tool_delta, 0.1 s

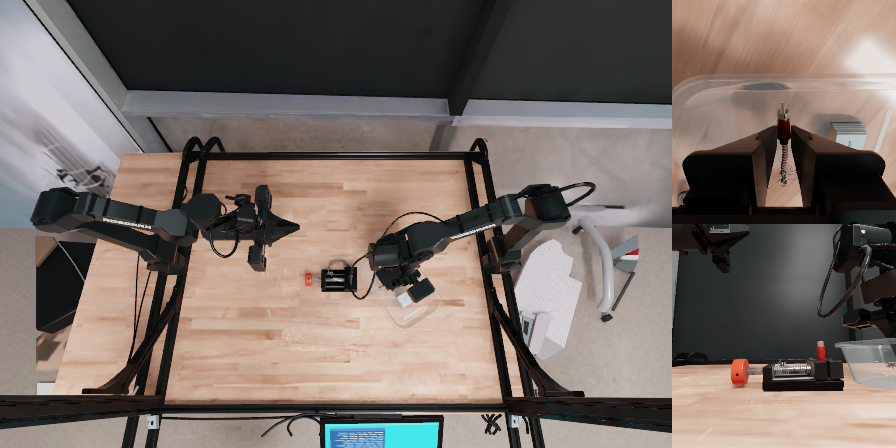R 174 991 301, -6 100 -3, 52 0 -86, 10. Camera 1028, 0 91 42, 100 0 0

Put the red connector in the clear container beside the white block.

R499500504500500500490
